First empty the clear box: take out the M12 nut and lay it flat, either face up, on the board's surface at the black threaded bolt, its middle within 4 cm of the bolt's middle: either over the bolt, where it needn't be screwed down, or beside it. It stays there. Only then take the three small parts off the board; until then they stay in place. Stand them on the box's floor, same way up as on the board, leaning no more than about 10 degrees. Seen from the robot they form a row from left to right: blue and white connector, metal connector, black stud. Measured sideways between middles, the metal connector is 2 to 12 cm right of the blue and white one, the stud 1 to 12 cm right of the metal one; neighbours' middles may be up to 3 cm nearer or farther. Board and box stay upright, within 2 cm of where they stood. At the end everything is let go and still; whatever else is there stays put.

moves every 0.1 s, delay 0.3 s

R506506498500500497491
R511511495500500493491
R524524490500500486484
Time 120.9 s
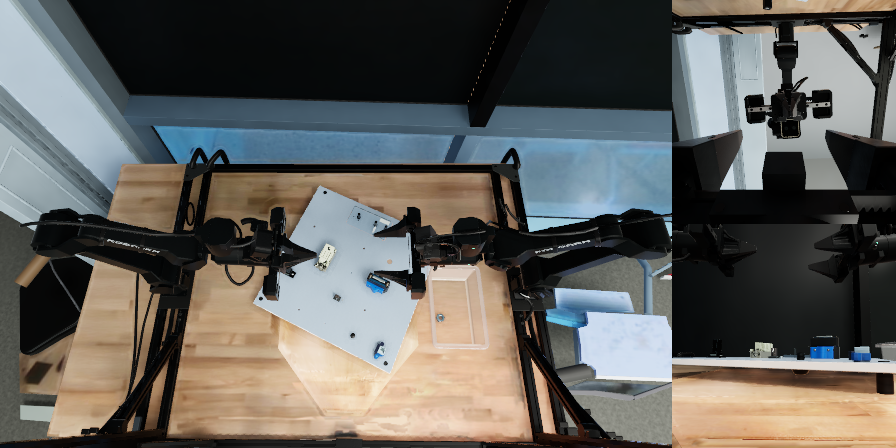C565 R515704329401514503497497400080

R534534486500500480489
R541542483501499476484
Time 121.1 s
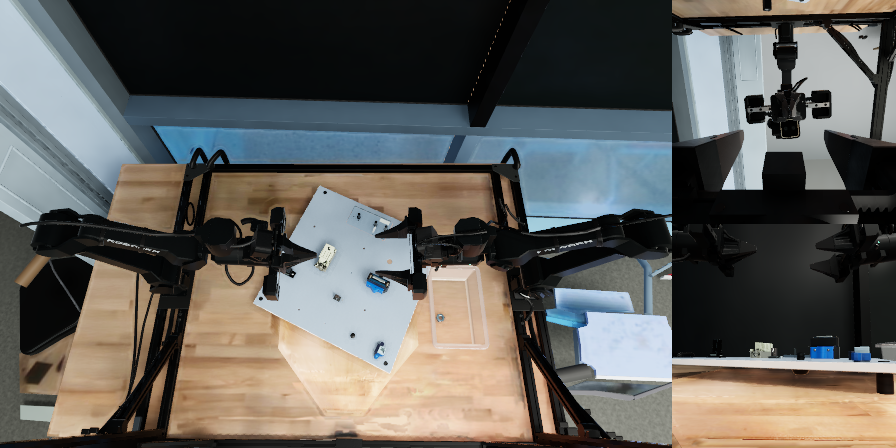C565 R517705328402518503497497400072

R545544482501499474489
R547545481500499473483
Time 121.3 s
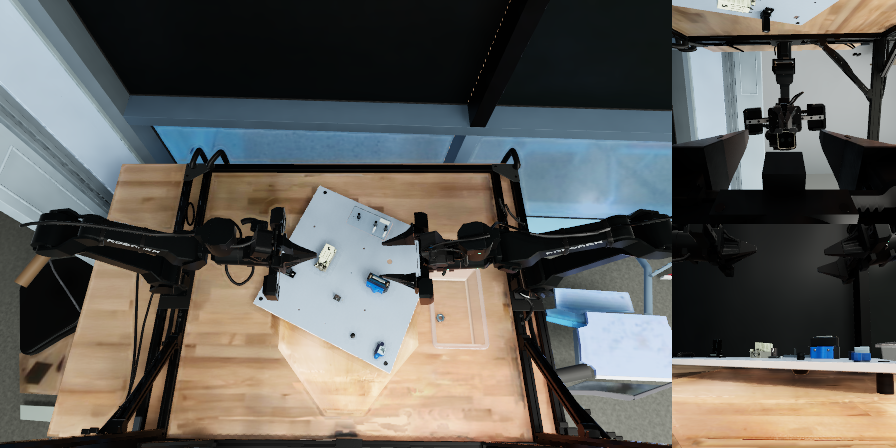C565 R522709325404526503497498400065

R547545481500500473489
R547544481500499473493
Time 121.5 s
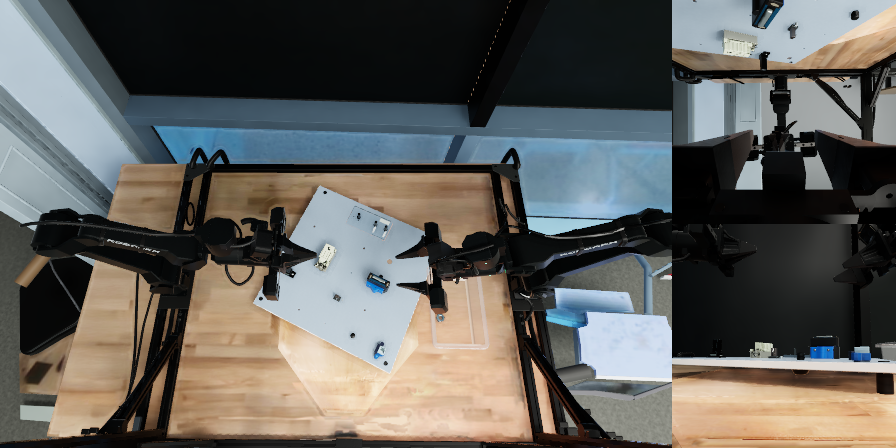C565 R533720321411546502498499400053

R547544480501499473500
R542547483501499475500
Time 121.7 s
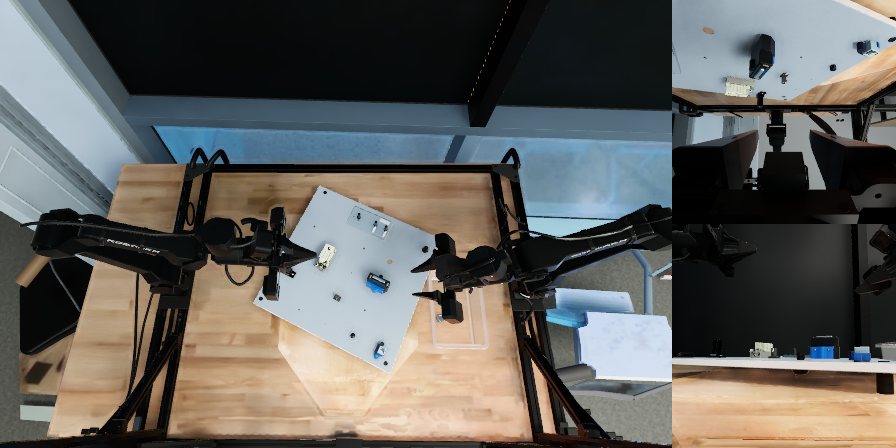C565 R542729316422562501497499400043

R537551485501499477500
R524547491501500485500
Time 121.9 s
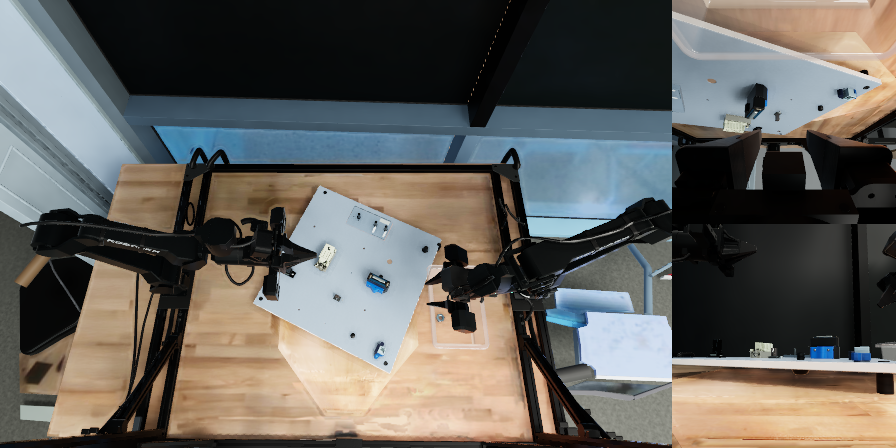C565 R550735313431572501498499400043

R513540494500500492500
R505528498500500497500
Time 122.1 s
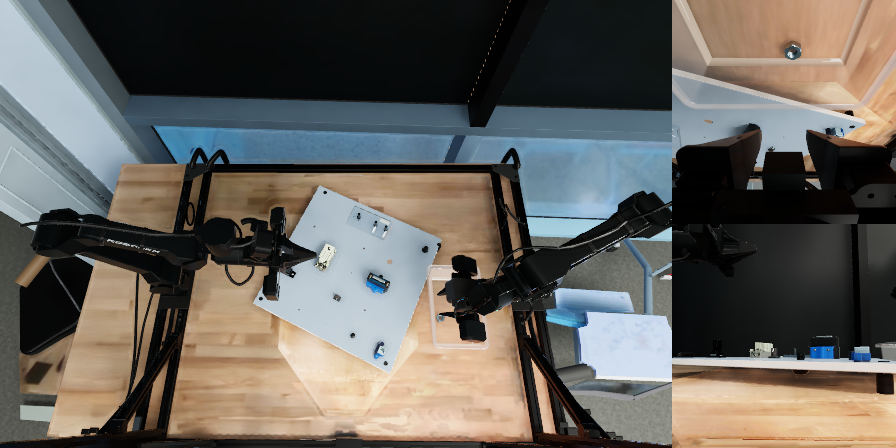C565 R559747309447585501498500400042

R502518500
R501508500
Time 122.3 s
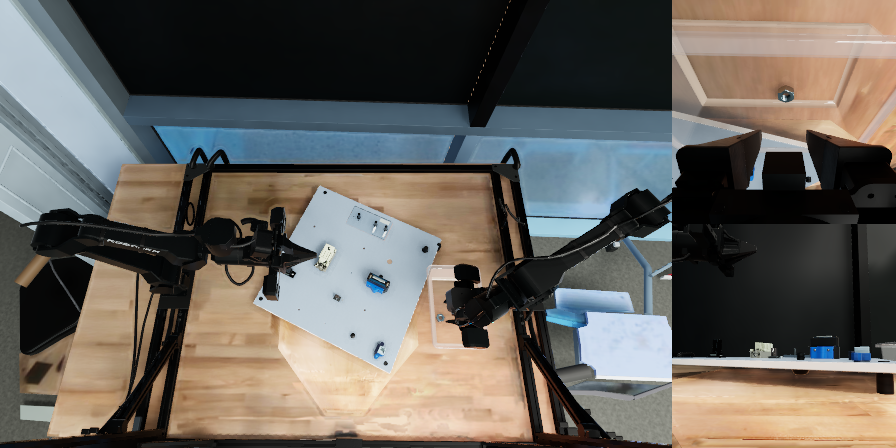C565 R563755308453588501498500400042

R501503500
hold
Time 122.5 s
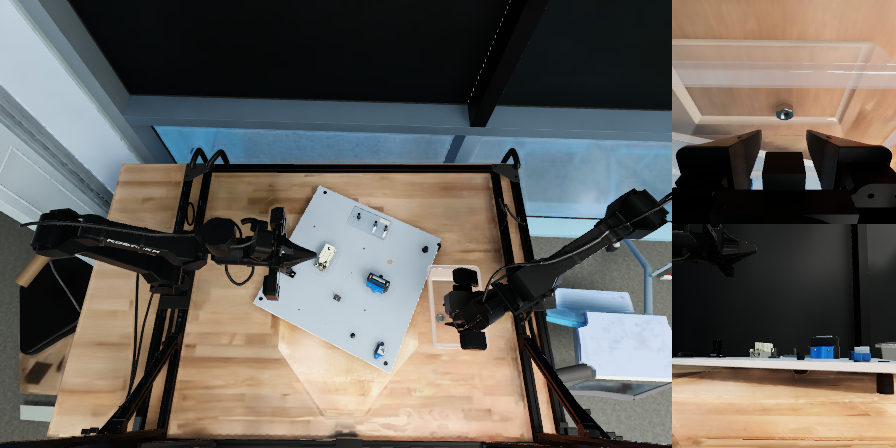C565 R563758308453588501498500400042

hold
hold
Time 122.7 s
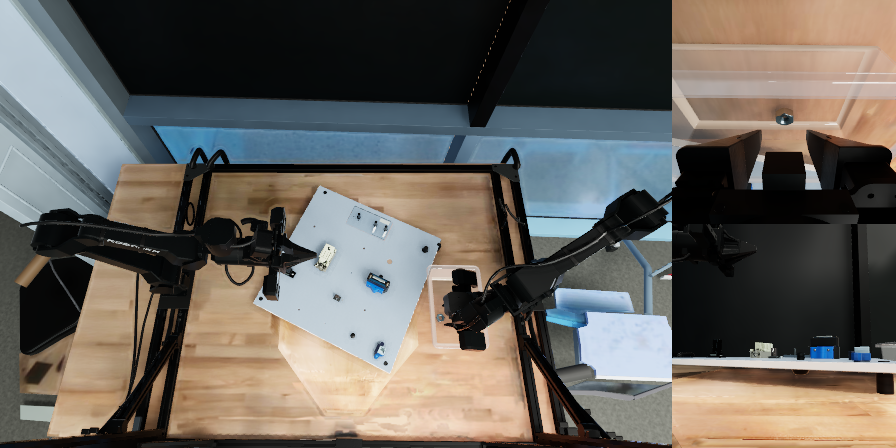C565 R563759308453588501498500400042

R500503501500500495500
R499504501500500491500
R497505500500500485500
R497508499501500480500
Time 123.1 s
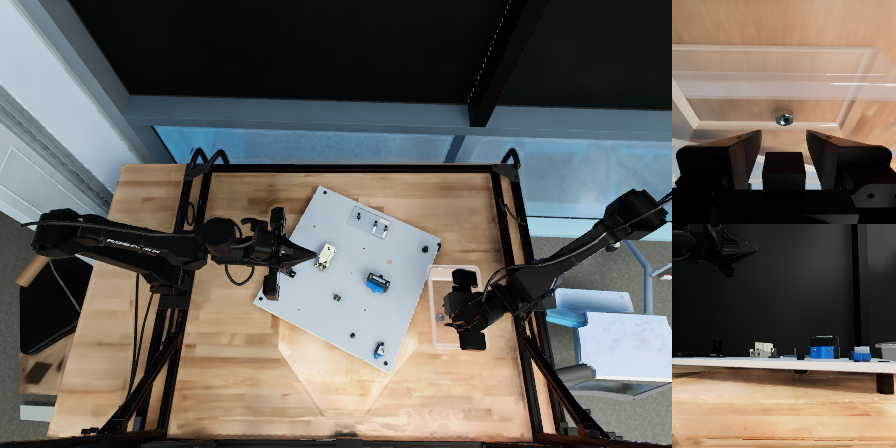C565 R563759308454589501498500400042

R497507500501500482500
R499507500500500486500
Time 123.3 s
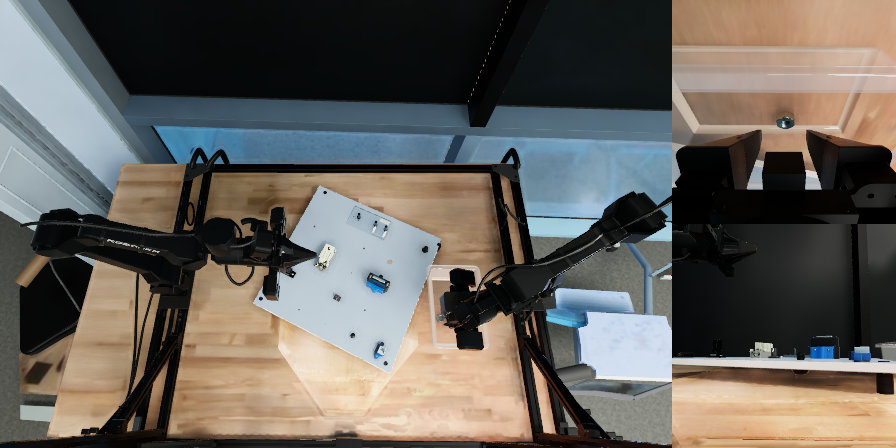C565 R563760308464593501498500400042

R498507501500500491500
R498508500500500494500
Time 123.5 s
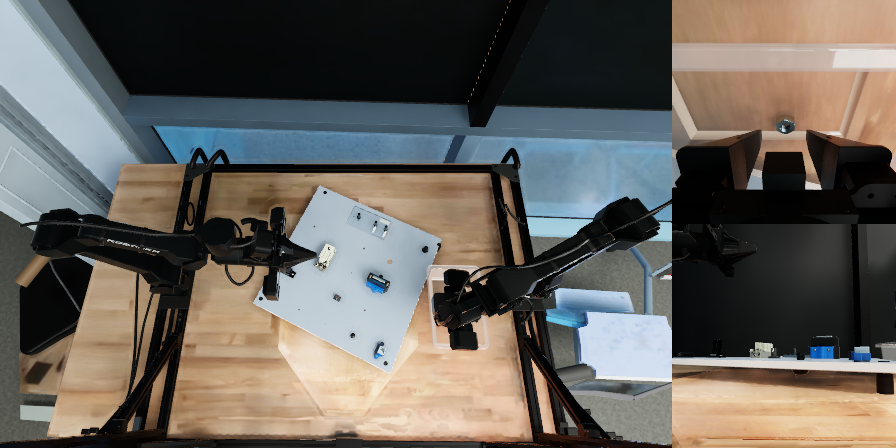C565 R562761308474597501497500400042

R498506500500500497500
R498505499
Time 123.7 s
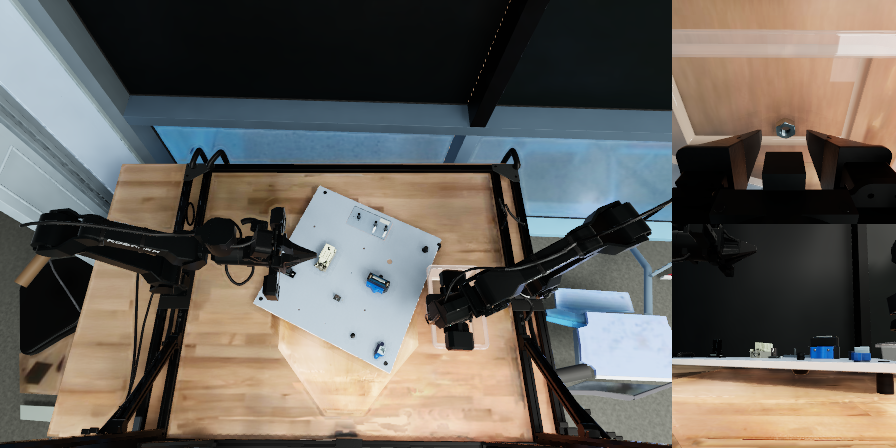C565 R562763308484599501497500400042

R499503500500500500460
R500501501500500500460
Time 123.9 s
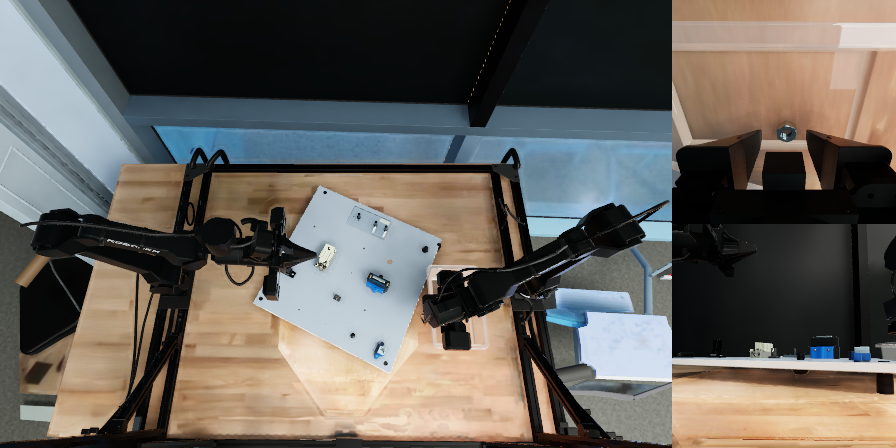C565 R562765308487599501497501400042

R501500501500500499471
R500500500500500500482
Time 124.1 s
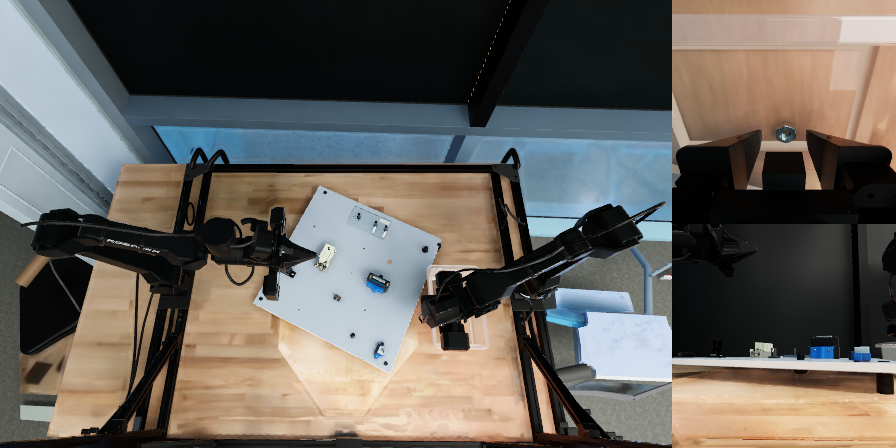C565 R561765308487599500497500400030

R500500500500500500482
R501501500500500500482
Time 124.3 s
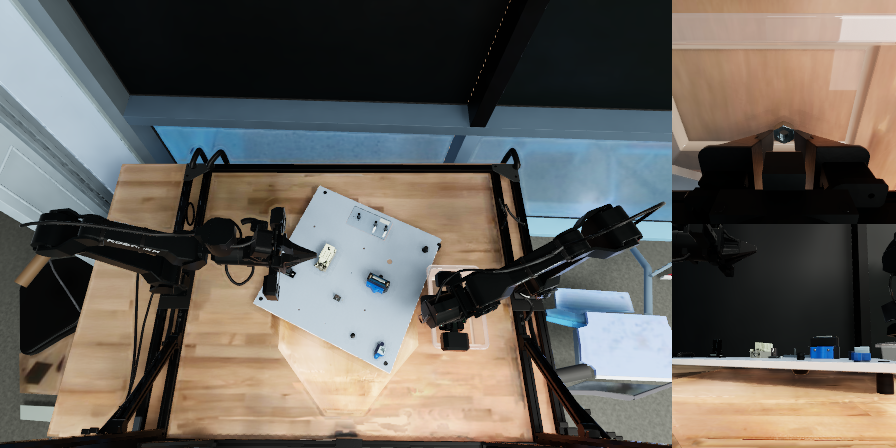C565 R561765308487599501497500400019

R501495500
R501489500
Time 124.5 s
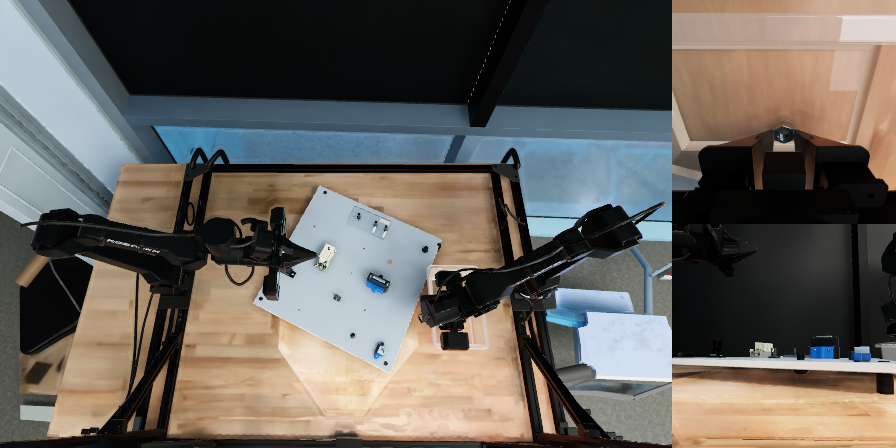C565 R561765308487599501497500400019

R499479500
R499473500
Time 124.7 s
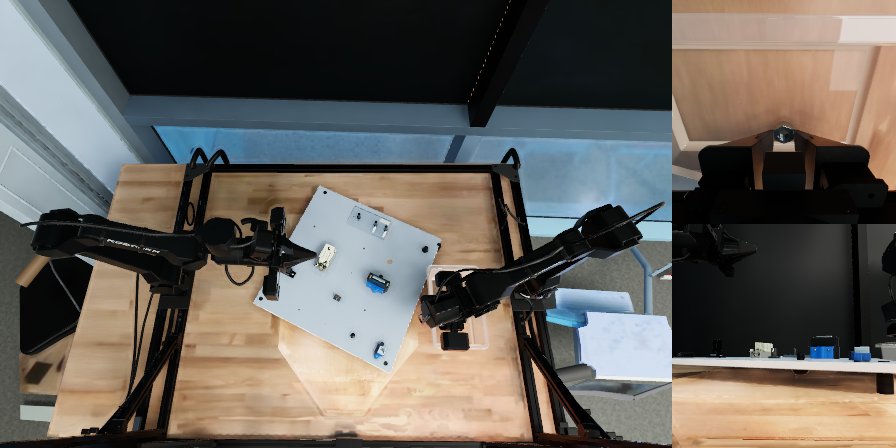C565 R561765308487599501497500400019

R500482500
R500494500
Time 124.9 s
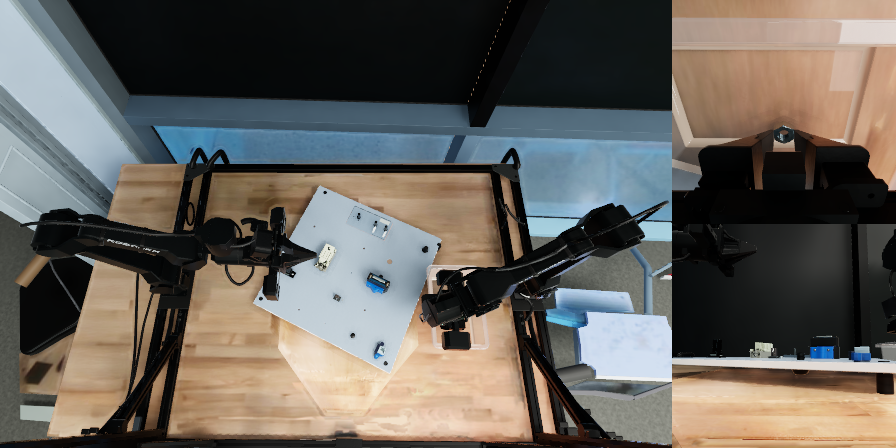C565 R561761308487599501497500400019

hold
hold
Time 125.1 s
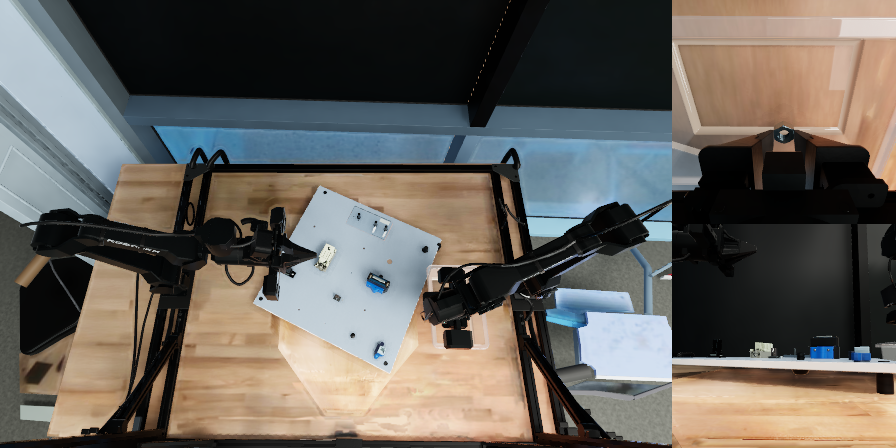C565 R561757308487599501497500400019

R500492500
R500482500
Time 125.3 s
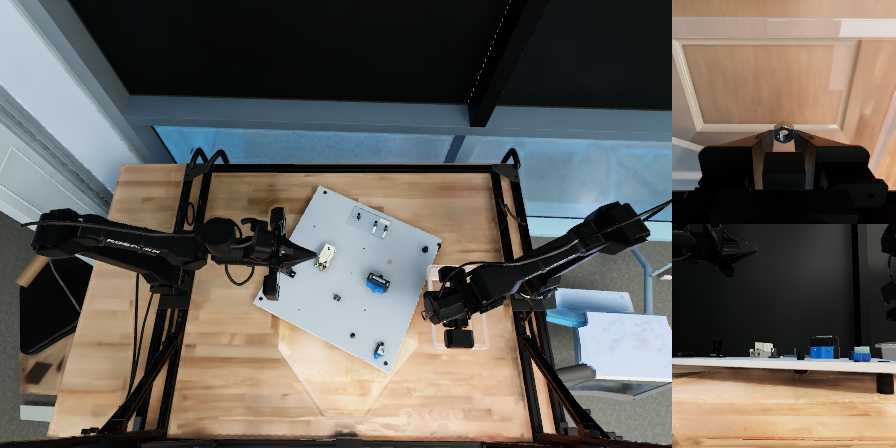C565 R561757308487599501497500400019

R495468498
R490460497
R476469492
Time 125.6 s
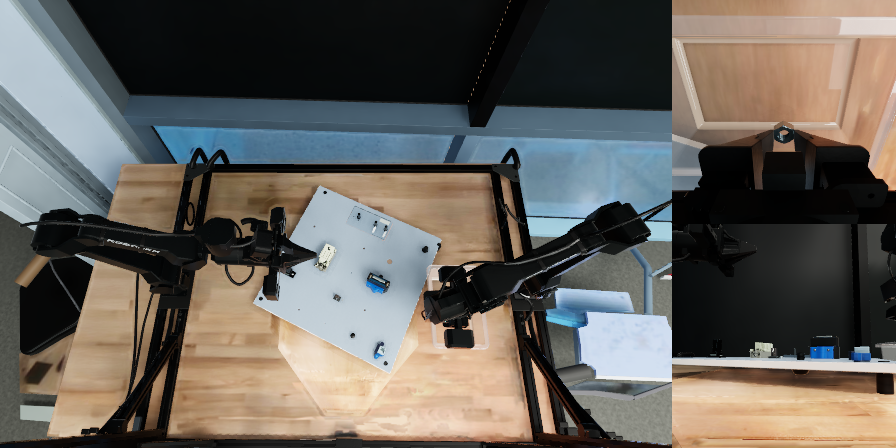C565 R561755308487599501497500400019

R465484488
R450500483
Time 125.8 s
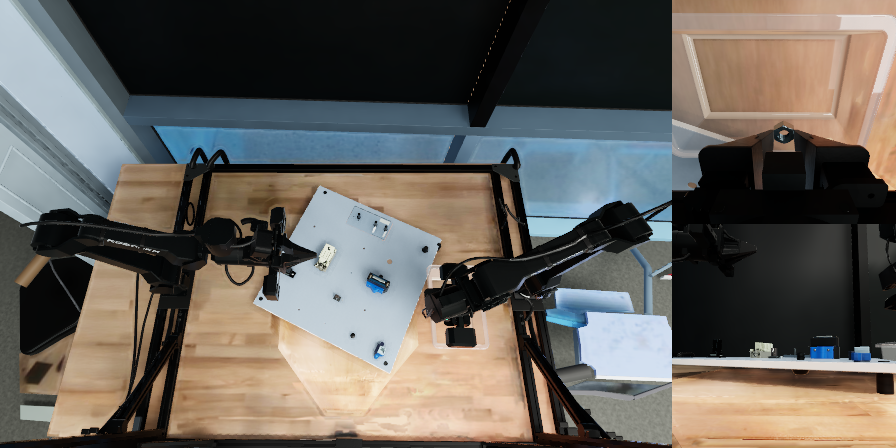C565 R560748308487599501497500400019

R441510480
R437515479
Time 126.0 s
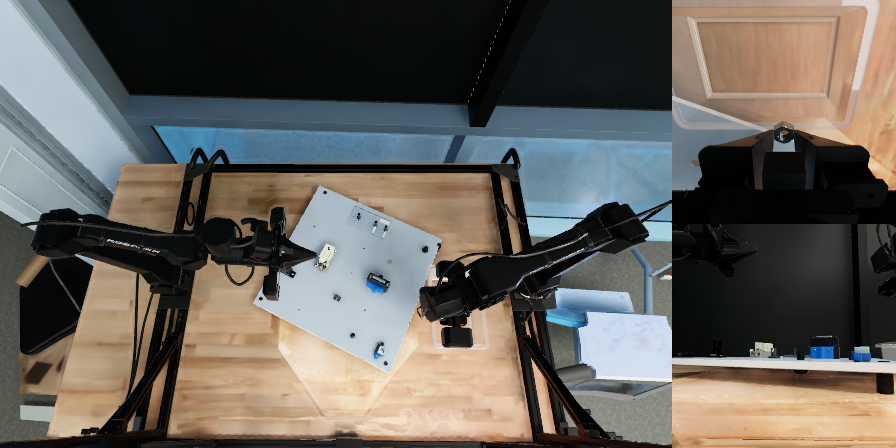C565 R552742305487599501497500400019

R438514479
R443513480
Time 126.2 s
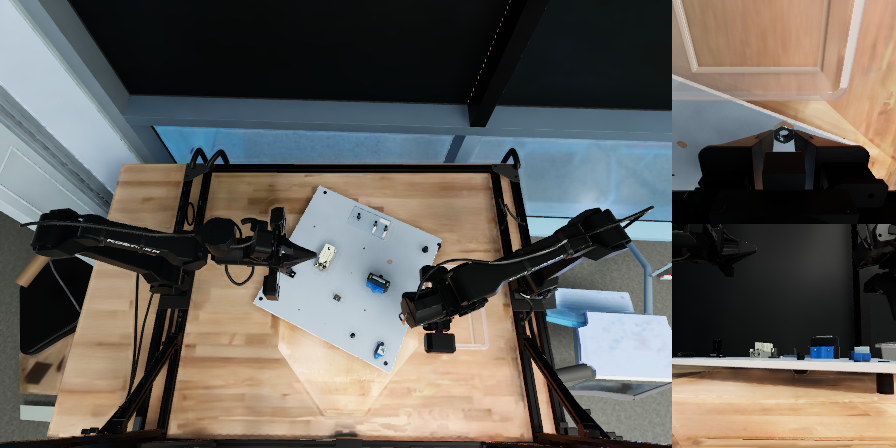C565 R544743303487599501497500400019

R446512481500499501490
R462513487
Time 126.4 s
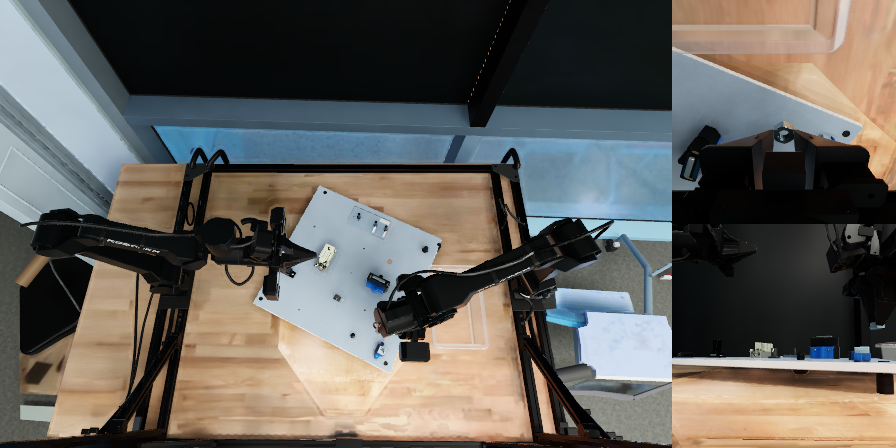C565 R528748298487599501497500400019

R475514492
R489513497
